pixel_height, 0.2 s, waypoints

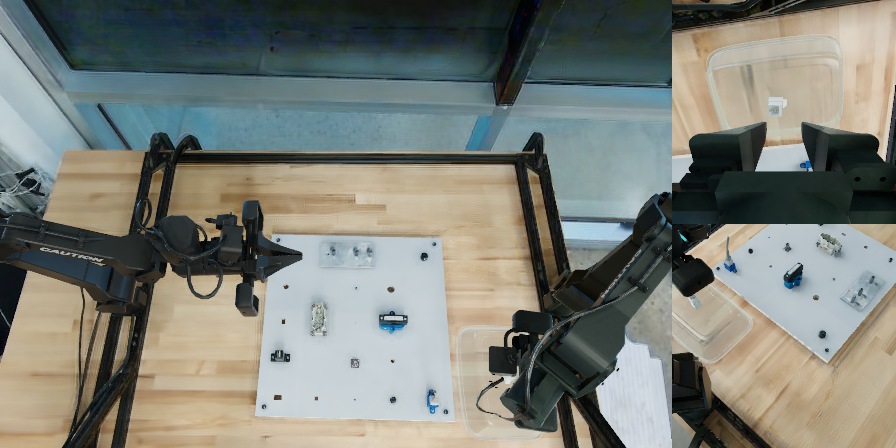R 324 884 128, -1 100 0, -14 0 -99, 35. Camera 1021, 0 90 43, 100 0 0

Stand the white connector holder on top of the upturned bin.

R527385171500501499501
